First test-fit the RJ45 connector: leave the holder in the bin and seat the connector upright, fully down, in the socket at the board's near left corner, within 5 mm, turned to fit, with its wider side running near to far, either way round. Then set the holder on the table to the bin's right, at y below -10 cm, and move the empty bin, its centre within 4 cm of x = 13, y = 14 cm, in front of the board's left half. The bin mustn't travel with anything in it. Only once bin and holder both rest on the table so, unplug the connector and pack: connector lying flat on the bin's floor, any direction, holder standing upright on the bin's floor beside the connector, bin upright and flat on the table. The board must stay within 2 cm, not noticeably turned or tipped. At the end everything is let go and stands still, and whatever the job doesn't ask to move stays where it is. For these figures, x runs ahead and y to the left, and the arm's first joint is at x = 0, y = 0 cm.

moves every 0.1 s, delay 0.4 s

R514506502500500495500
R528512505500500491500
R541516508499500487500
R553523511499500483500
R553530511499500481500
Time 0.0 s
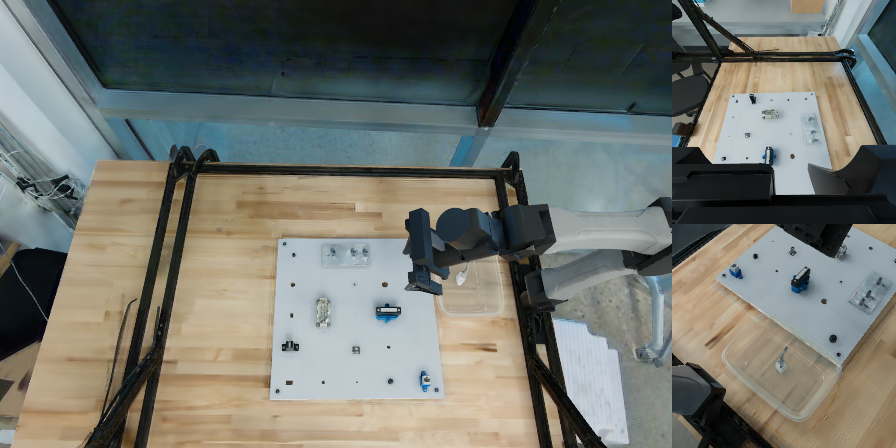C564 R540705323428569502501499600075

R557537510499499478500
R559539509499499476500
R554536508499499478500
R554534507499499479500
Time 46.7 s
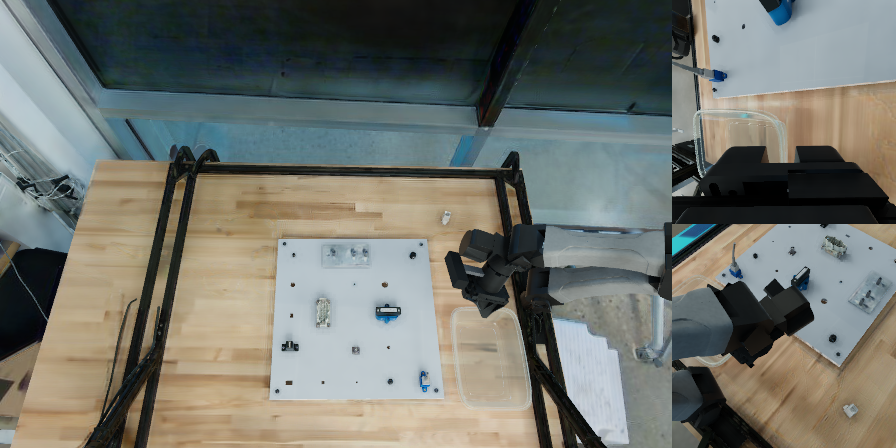C564 R592749312474587457501544590006

R501500500500499499538
R501500500500499499538
R501500500500499499533
R500500500500499500511
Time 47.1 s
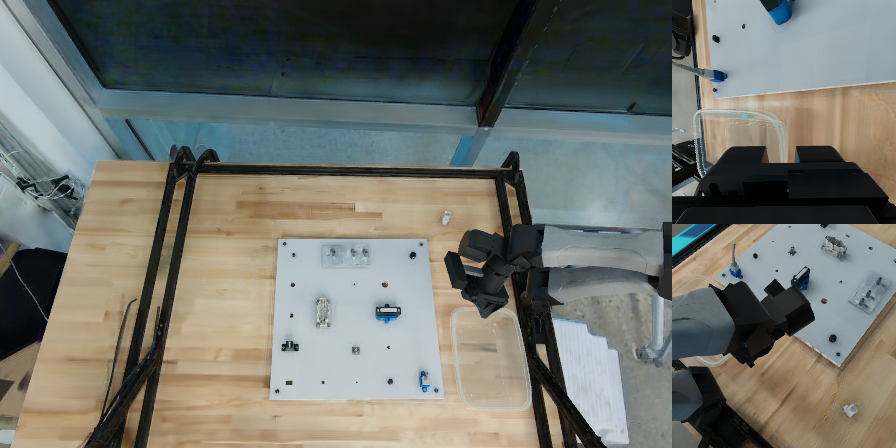C564 R592749311474586457501545589006

hold
hold
hold
hold
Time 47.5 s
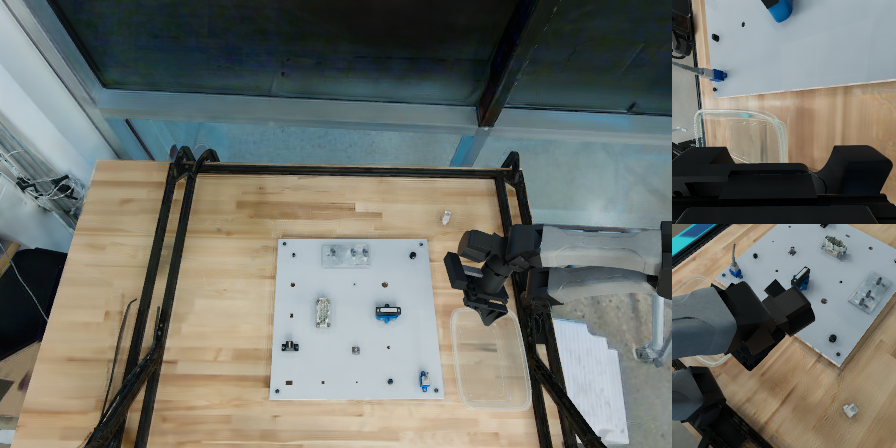C564 R592749311475586456501546589046

hold
hold
R508489504500499499500
R515479508499498497500
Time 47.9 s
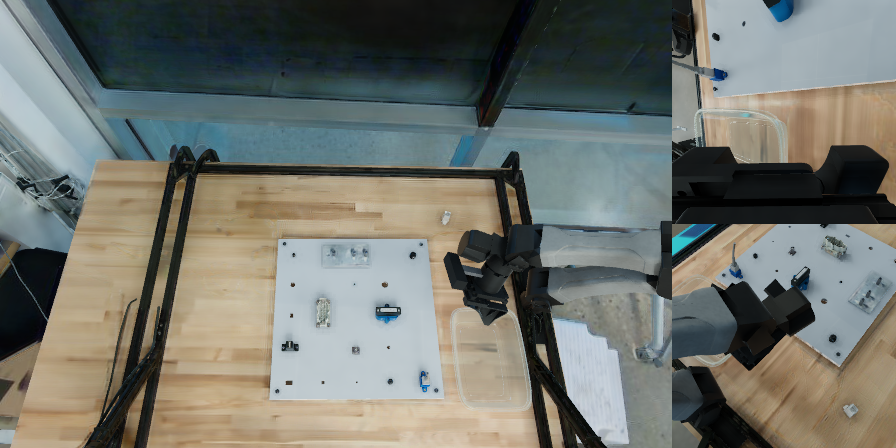C564 R592749311475586456501546589044

R512468511501502497500
R504461513504507499500
R496466507507507504500
R493475502509507506500
R491482499511508507500
R487483498511509508500
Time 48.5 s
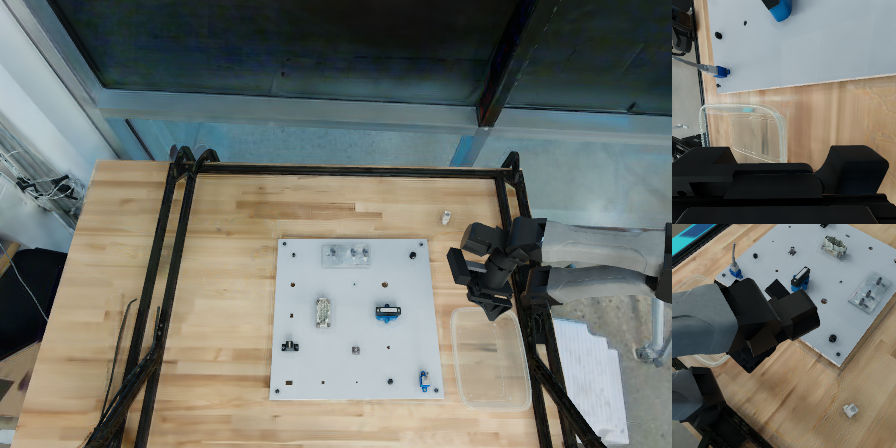C564 R594744313477587456501546589044

R476479493513512512500
R466474488513514516500
R466476489511514515500
R464476489508517519500
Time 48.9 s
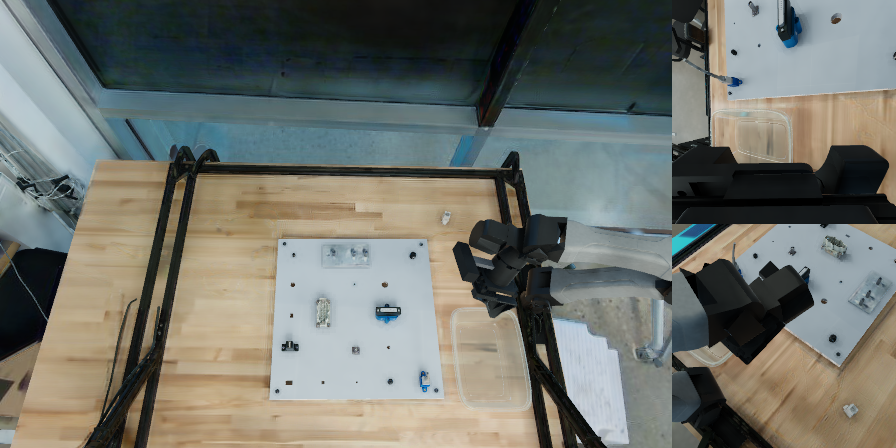C564 R592737312470588463499538592044

R463477488507518522500
R462475482507517526500
R460474478505517528500
R458476478505518529500
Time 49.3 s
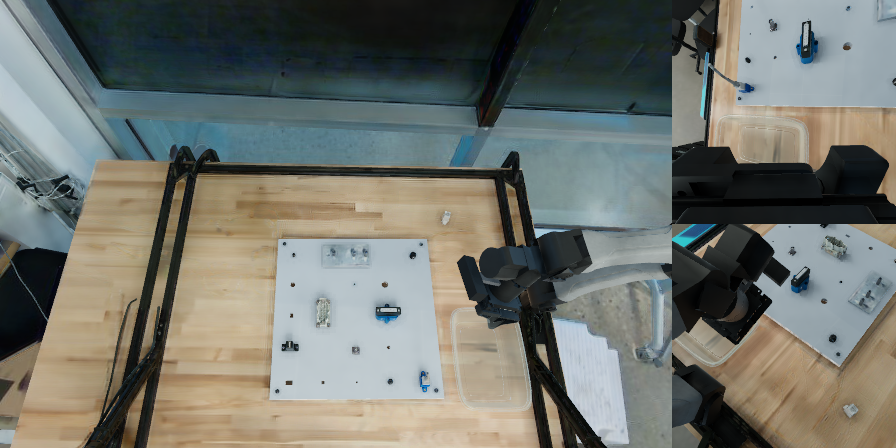C564 R587734306461588473496528596044

R457477479505518529500
R458481480505517528500
R460485481506517528500
R463489481505515528500
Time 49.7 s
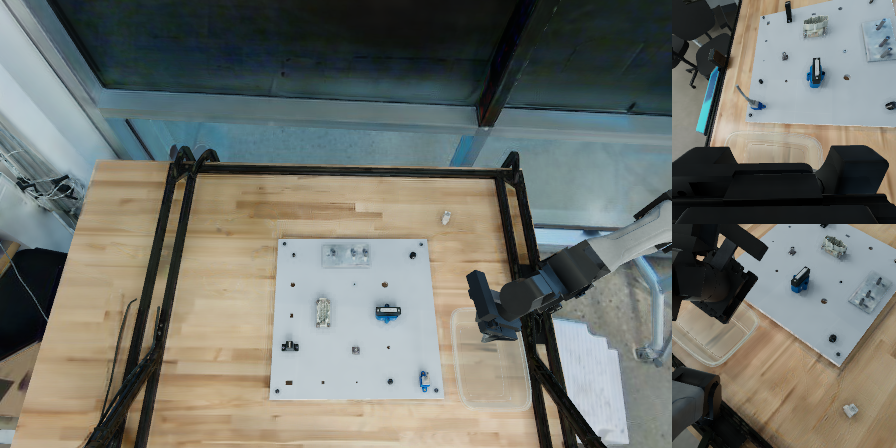C564 R581729296442579481492518598044

R465493480504513528500
R468498482502512526500
R472500483501510524500
R477499485499509521500
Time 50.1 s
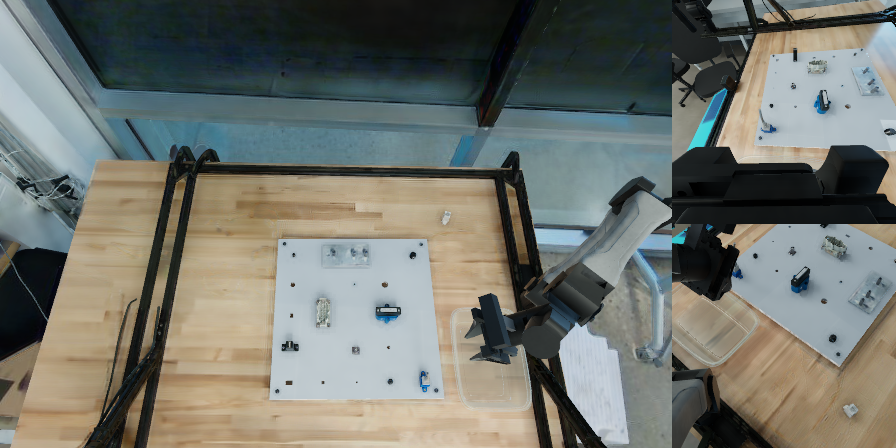C564 R574728288427567489493508599044

R482498487497507518500
R485497490497505514500
R489498493498504511500
R491499495498503509500
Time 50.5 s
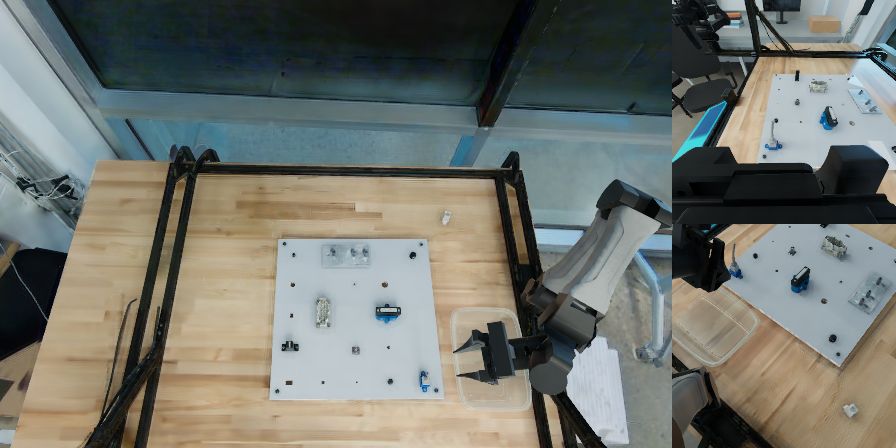C564 R567732281415552497496499600044

R494500495499503507500
R495502496499503506500
R496503496500502505500
R496503498500502505500
